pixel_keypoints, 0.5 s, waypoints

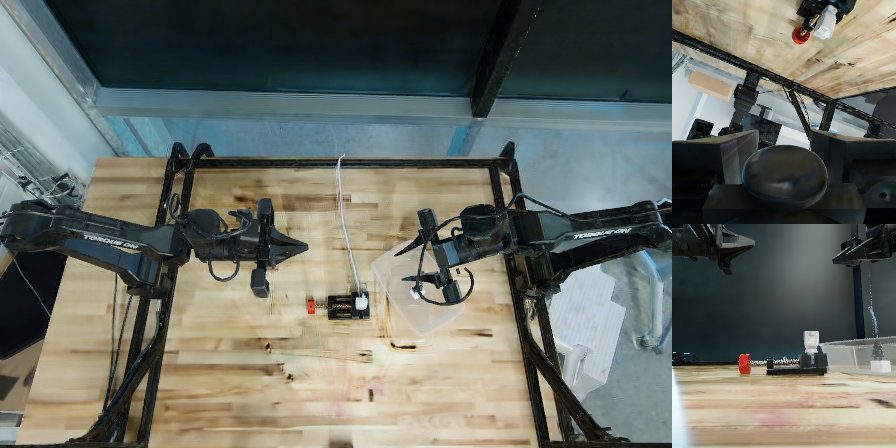R 136 84 867, -89 31 33, 29 95 -11, 46. Camera 1049, 1 -44 -90

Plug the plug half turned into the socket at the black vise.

R633556492575572521593602543
